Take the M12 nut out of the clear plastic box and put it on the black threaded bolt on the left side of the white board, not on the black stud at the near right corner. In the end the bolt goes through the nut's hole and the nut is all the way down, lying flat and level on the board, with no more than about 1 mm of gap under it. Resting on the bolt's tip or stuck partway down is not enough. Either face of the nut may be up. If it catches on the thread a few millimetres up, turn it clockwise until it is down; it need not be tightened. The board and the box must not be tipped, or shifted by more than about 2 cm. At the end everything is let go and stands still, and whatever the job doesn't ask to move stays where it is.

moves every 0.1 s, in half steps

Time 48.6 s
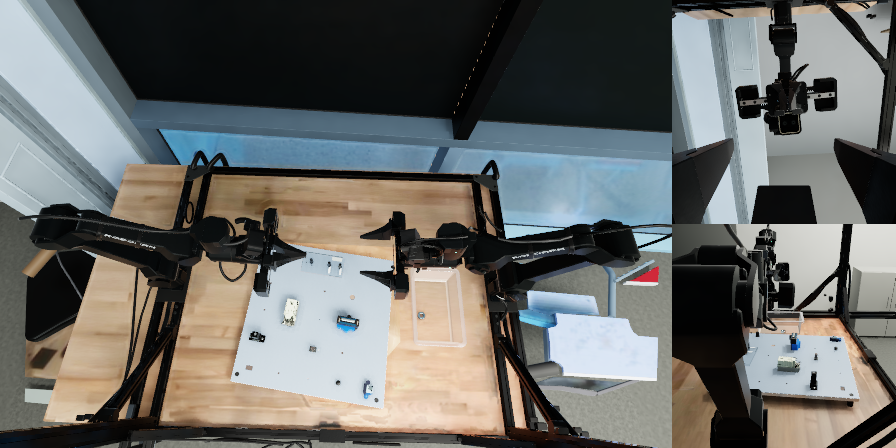C565 R515690318401510507493496400080

R518514491500500492500
R535526482499500484500
R563550471500498462492
R580564462499498444492
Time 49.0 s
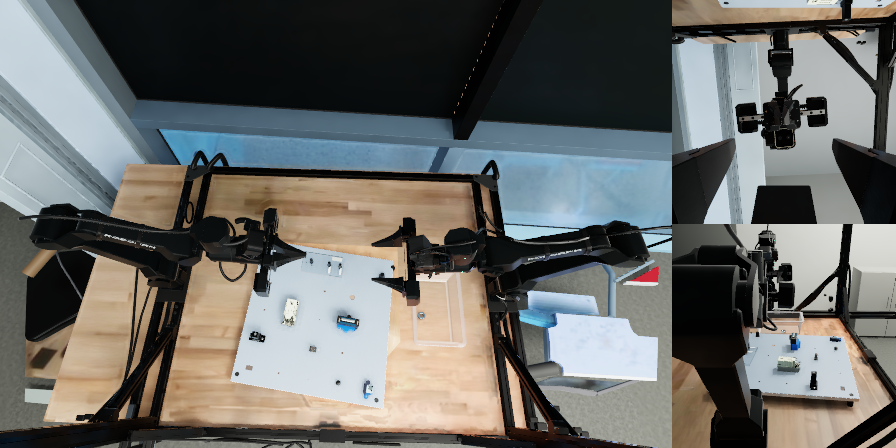C565 R524696314404527506493497400076

R590568458499498432484
R590568460499498426488
R588562462498500424481
R586562462498498424486
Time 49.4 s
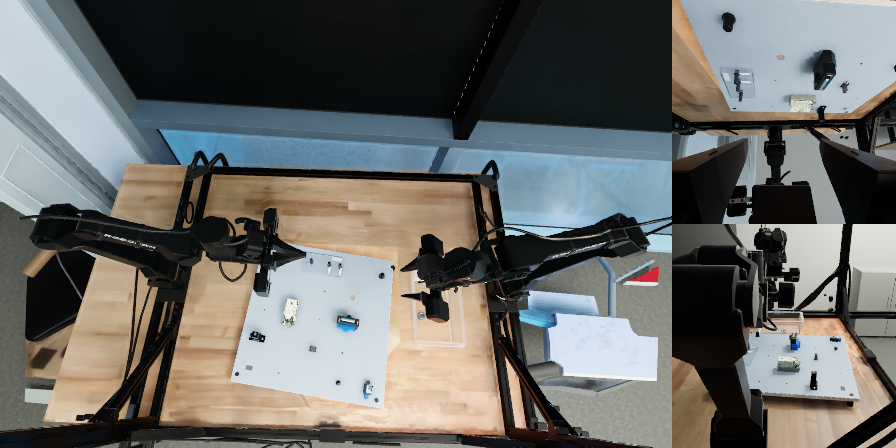C565 R542709306430571505493500400054

R586570462498498424482
R586576464498498424488
R573590469499498434491
R561598475497500444500
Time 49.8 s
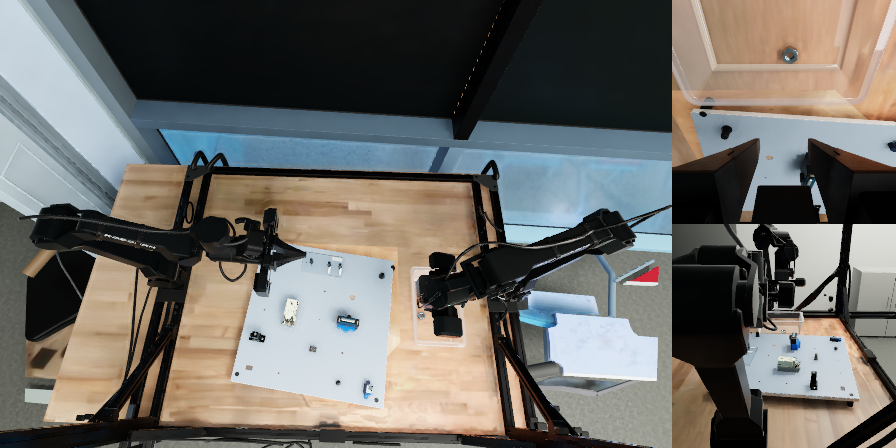C565 R558725299471596504495502400038

R537586486498500468500
R522568495499500488500
R508534500
R502512500
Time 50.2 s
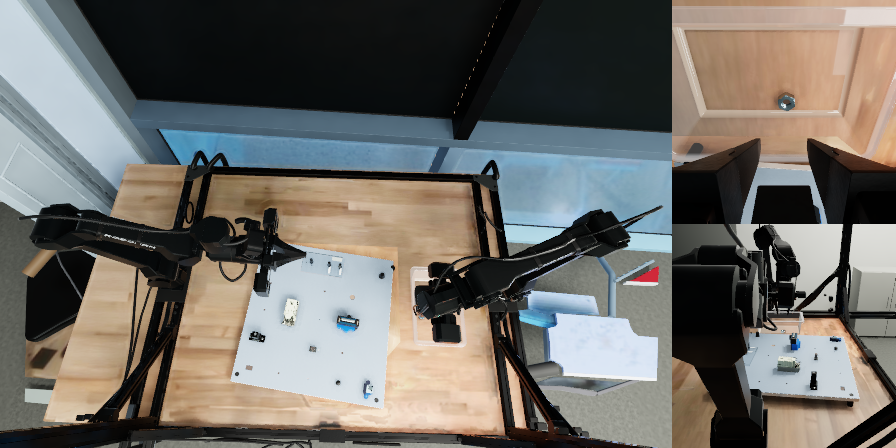C565 R563736298480598503495502400037

hold
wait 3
R506526500
R508552496
R506566498
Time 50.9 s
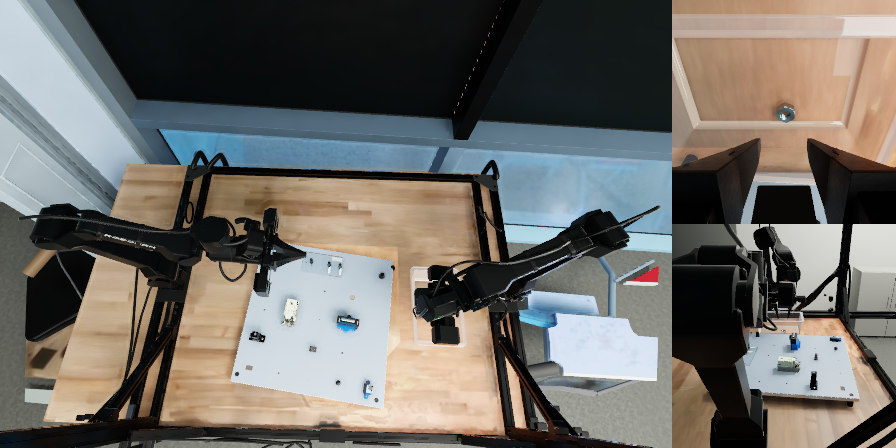C565 R563743298480598503495502400037

R500566498
R498552500
R500540500
R502522500
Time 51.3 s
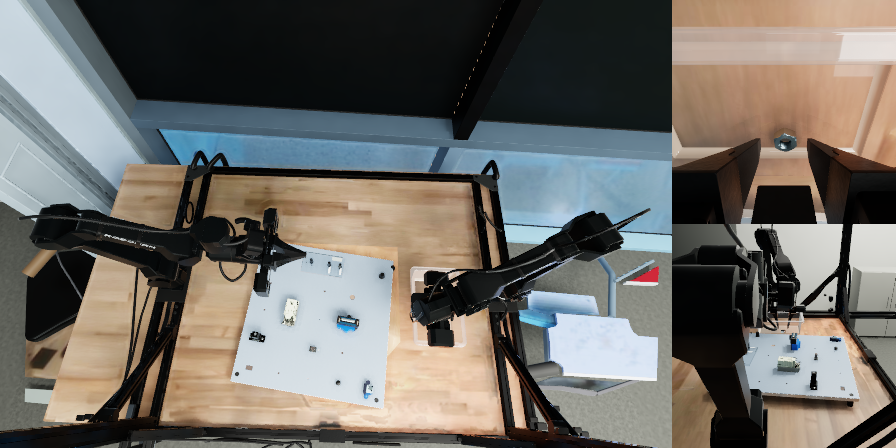C565 R563752298480598503495502400037

R500508500
R500500500
hold
R502502500
R500506500
R502510500
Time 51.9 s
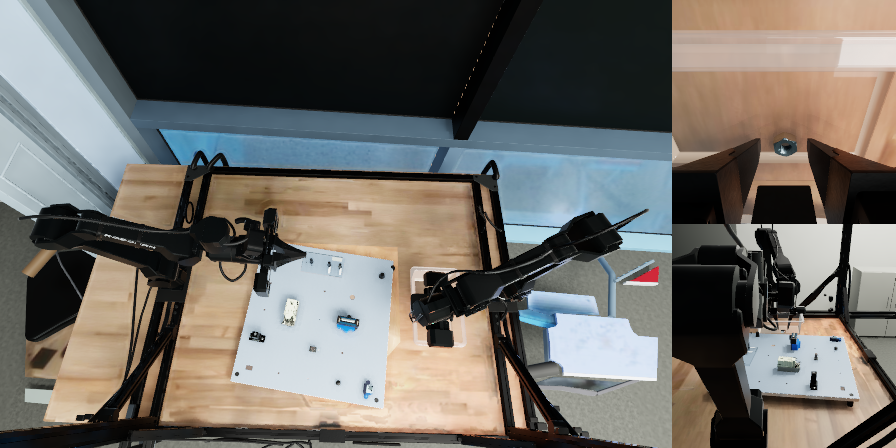C565 R563753298480598503495502400037

R502510502
R502508502
R500506500
R500508500
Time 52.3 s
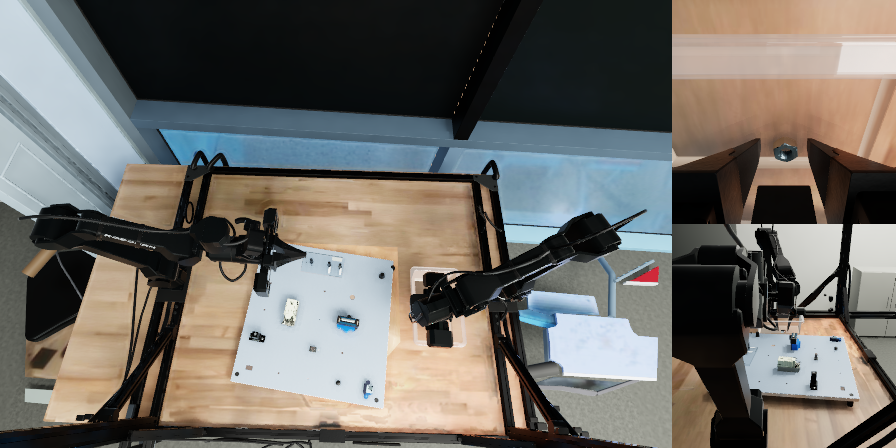C565 R563755298480598503495502400037

R502510500
R502508500
R500500500
hold
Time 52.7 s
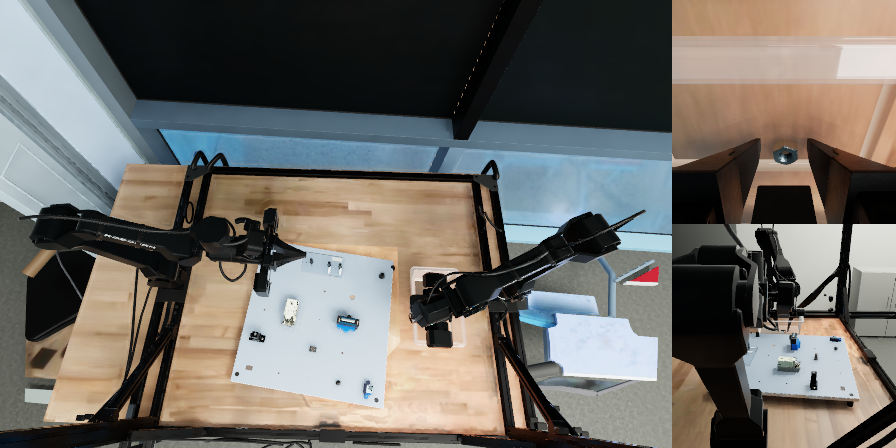C565 R563755298480598503495503400037

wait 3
R500500500
hold
R500498500500500502464
R500498500500500502464
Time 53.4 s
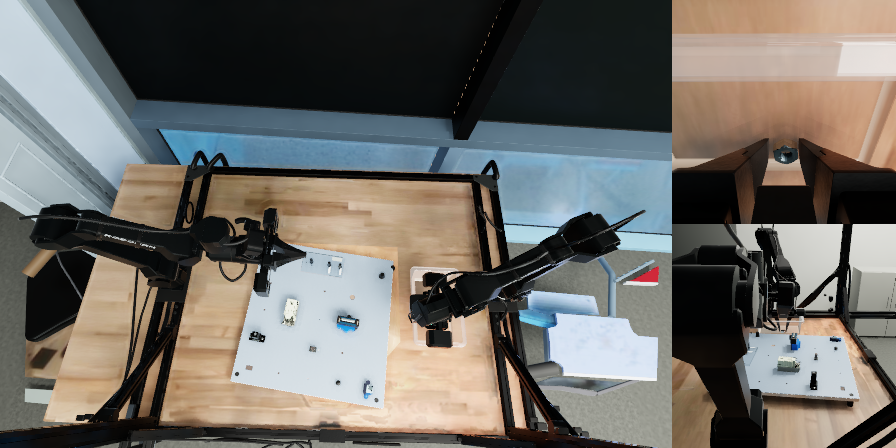C565 R563755298480598503495503400021

R500500498500500500478
R500500500500500500483
R500500500500500500483
R500500500500500500483
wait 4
R502474502
R504448504
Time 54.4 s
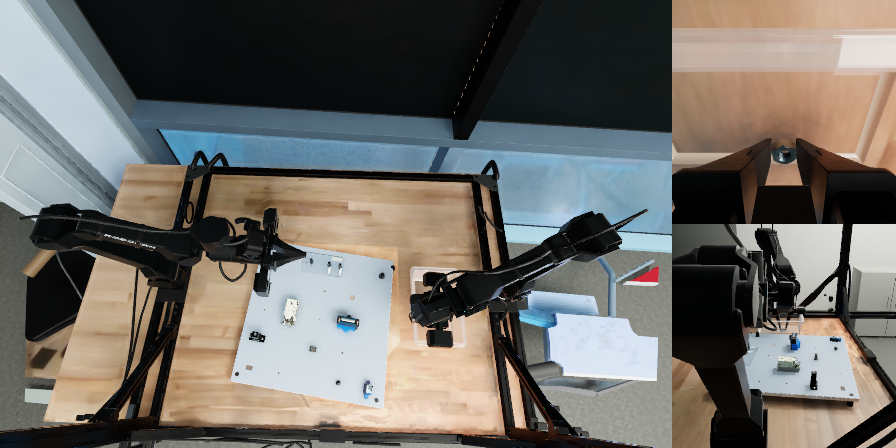C565 R563752298480598503495503400019

R506414506
R510392510500498500490
R498404498498488502490
R485426489500478502490
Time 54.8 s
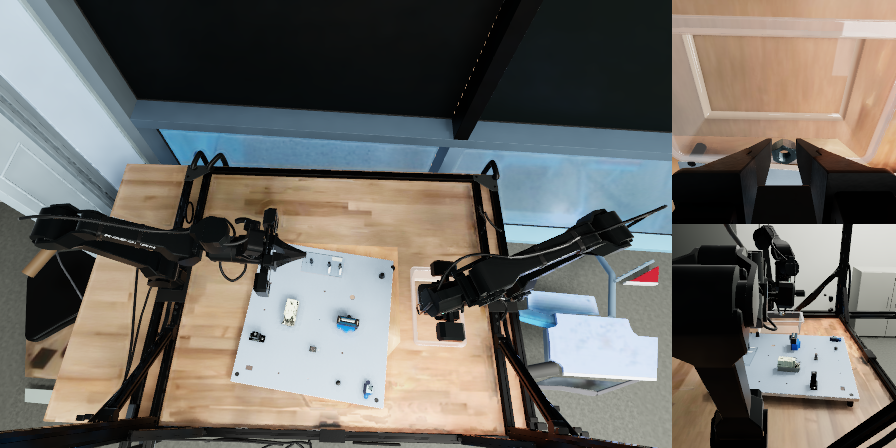C565 R563734298479598502500502400019

R454460466500464502490
R430484449500454500490
R411502432500440500490
R403506429502430502490
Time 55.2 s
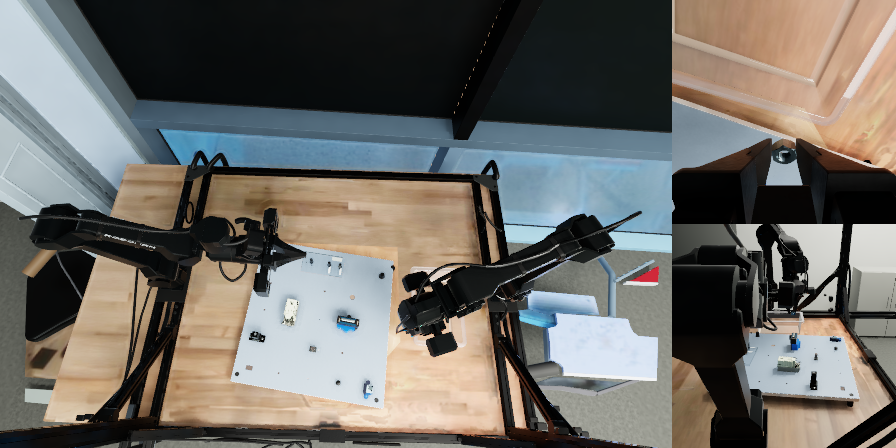C565 R549731287480598495534502406019

R398508427502422502490
R398508427502420502490
R400510427502420502490
R400508425502422502490
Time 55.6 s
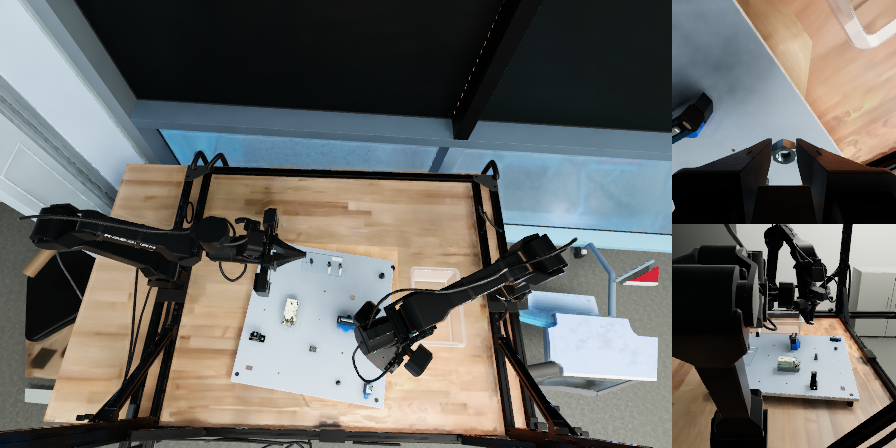C565 R528734272485598486579503439019

R400510425502428502490
R398510425502434502490
R415518438500454502490
R432526449500468502490
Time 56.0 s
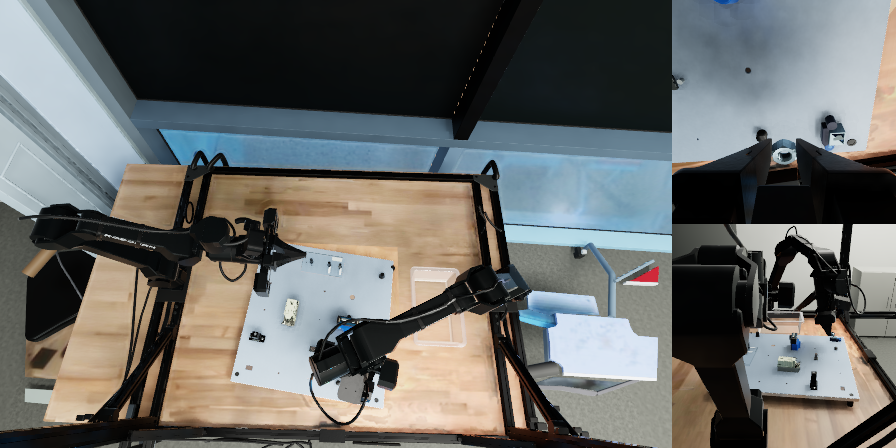C565 R510738258491598481597504475019

R454532466500484500490
R471526477
R488514491
R496506496
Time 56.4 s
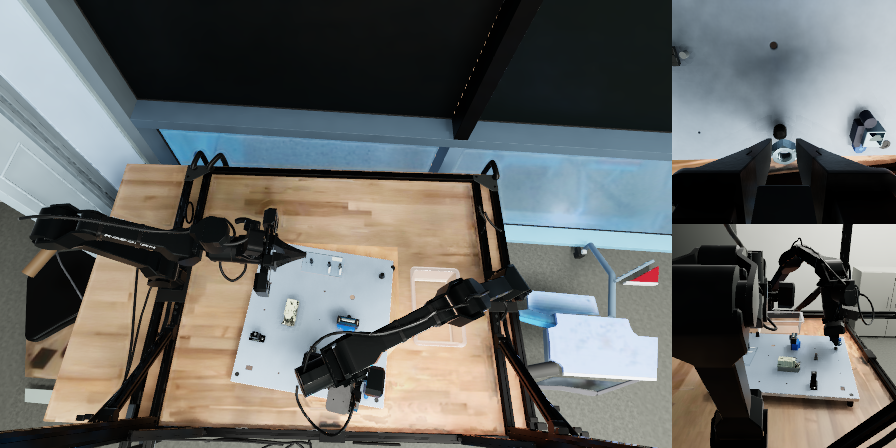C565 R505743254493598481598503479019

hold
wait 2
R497500512
R491500520
R493498518
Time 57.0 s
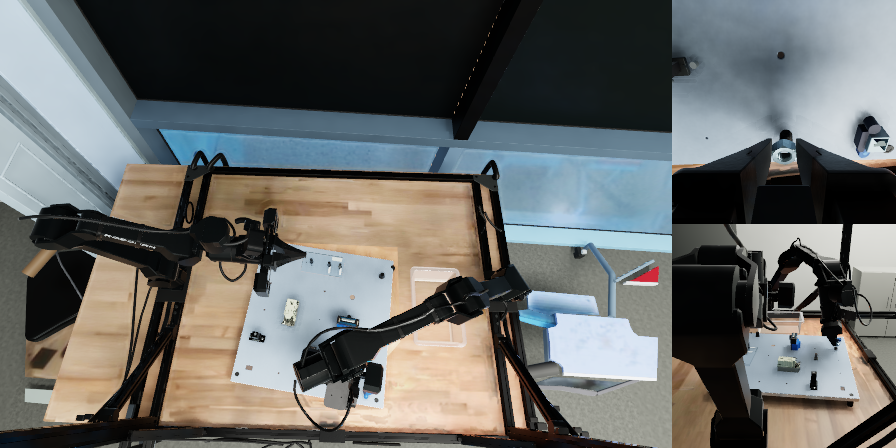C565 R504743257492598481598503478019

R498496506
R500500498
hold
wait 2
R502500500
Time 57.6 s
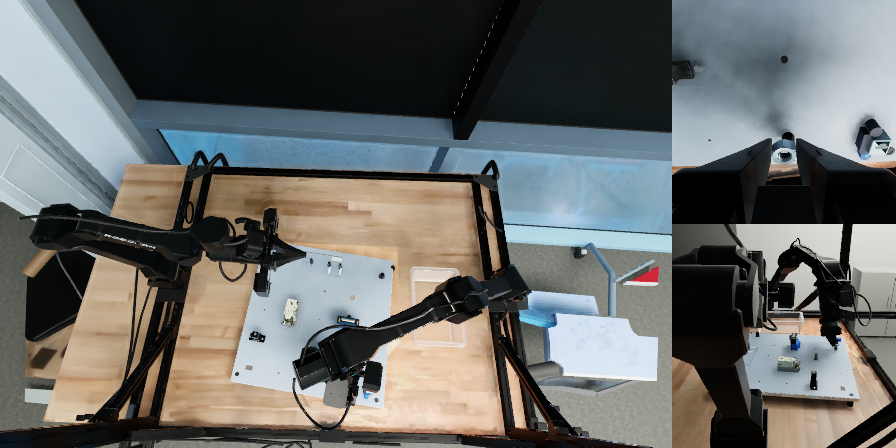C565 R504743257493598481598503479019

R500502500
R500508500
R500508498
R502508500
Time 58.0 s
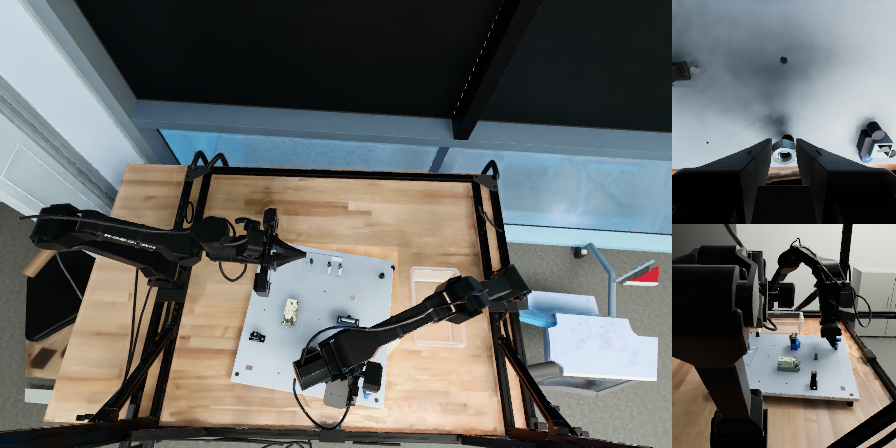C565 R504745257492598481598503479019

R502508500
R502510502
R500510502
R498506502
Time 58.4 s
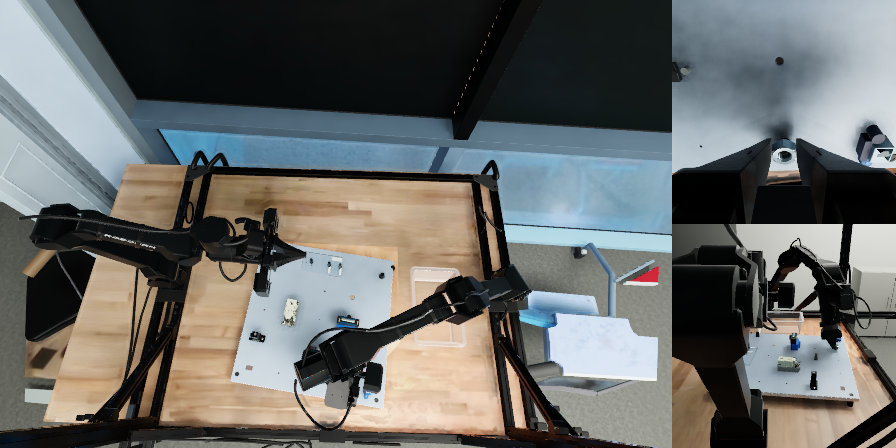C565 R504746256493598480598503479019

R500508502
R500508502
R498510502
R498508502
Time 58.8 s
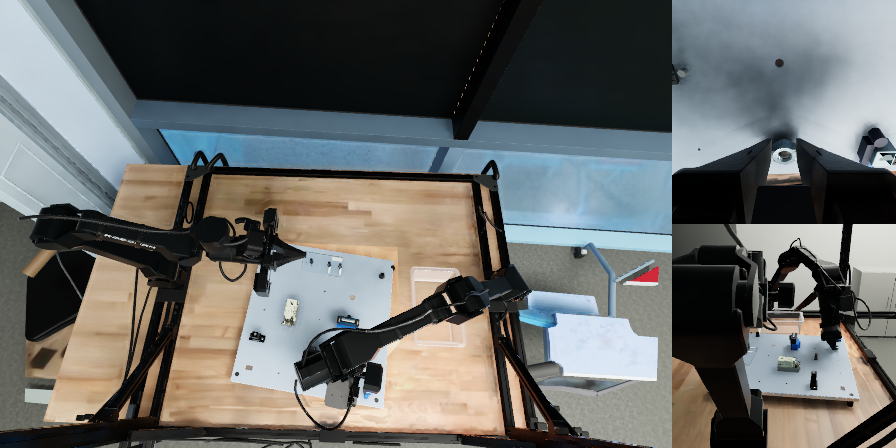C565 R504747256493598480598503479019

R500508504
R500500500
R500500500
hold
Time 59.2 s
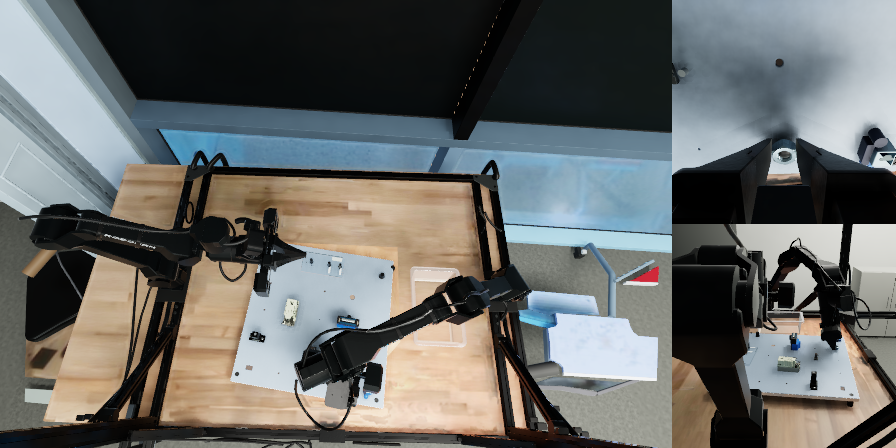C565 R504747256493598480598503479019

R500504502
hold
R500504502500500500516
R500502502500500500516
R500504502500500500513
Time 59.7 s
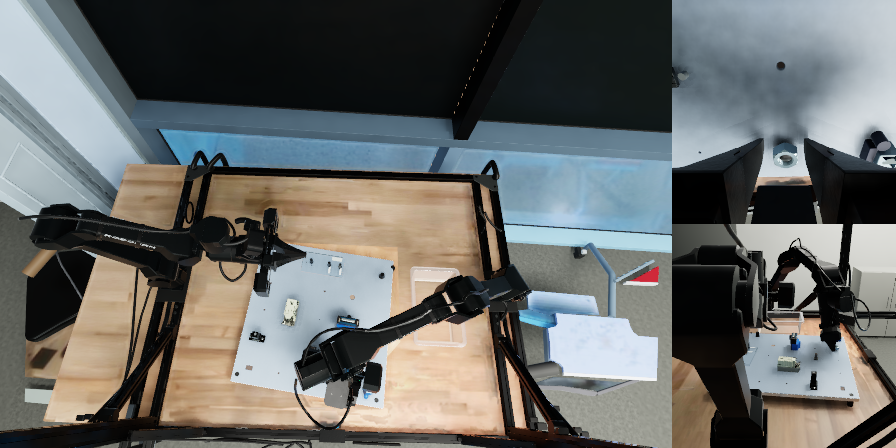C565 R504748257492598480598503479032

hold
hold
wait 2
R498494492
R497488484502498498500
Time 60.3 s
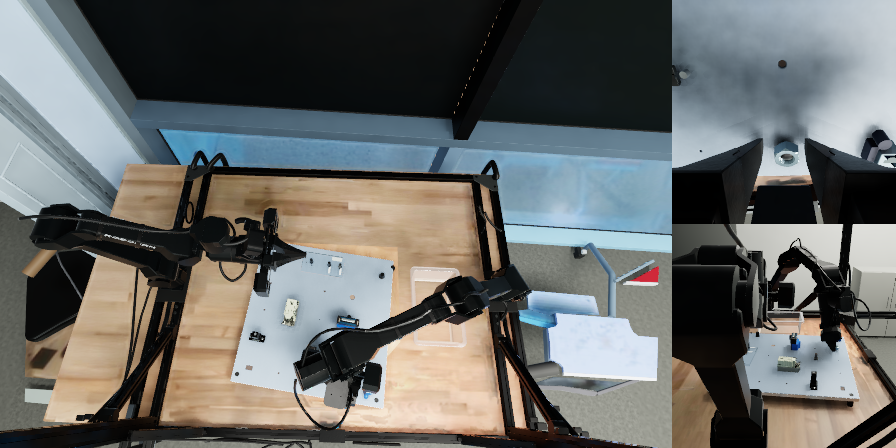C565 R504747256492598480598503479033

R497490488
R500496496
R498502500500500500467
R498504500500502500467
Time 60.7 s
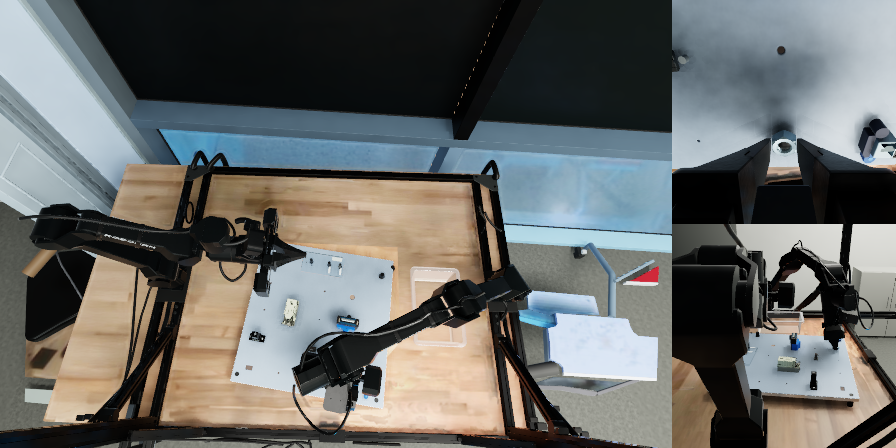C565 R504746255494598481598503480020

R498500500500500502481
R500502502500500500482
R500500500500500500482
R500500498500500500482
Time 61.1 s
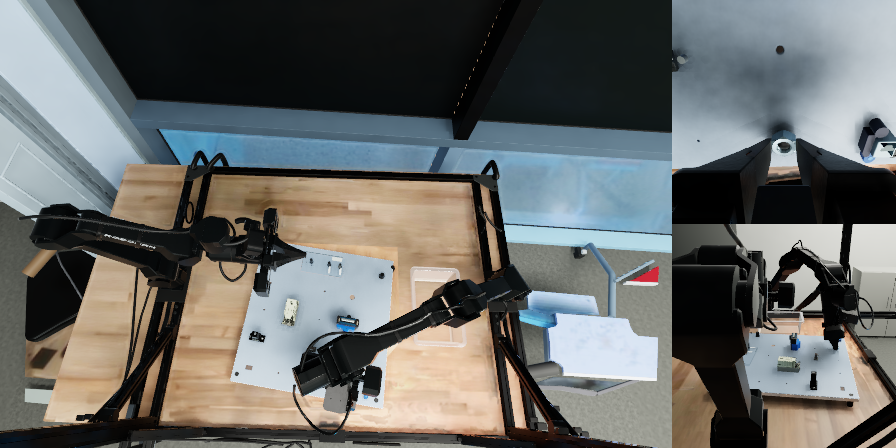C565 R504746255493598481598503480019

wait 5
R500502500500516500490
R500500502498534500490
R502504500498542498490
R500502500498540498490
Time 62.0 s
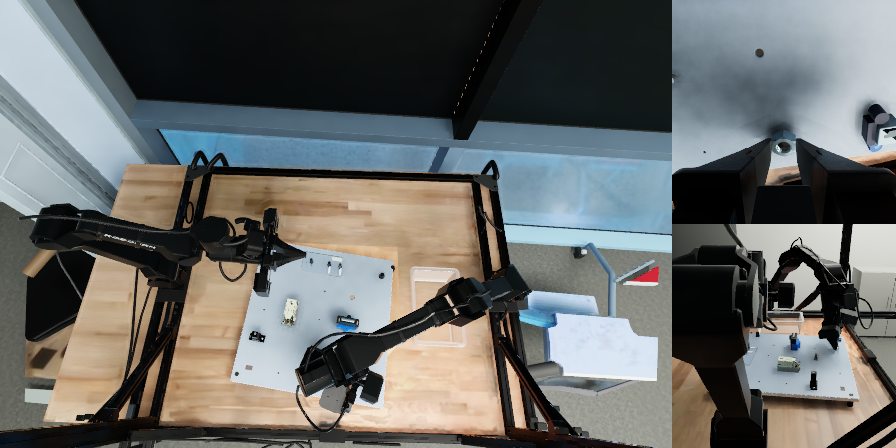C565 R504746255489598482591502459019

R500502498500538500490
R502504500500540500490
R502502500500540500490
R500504500498542498490
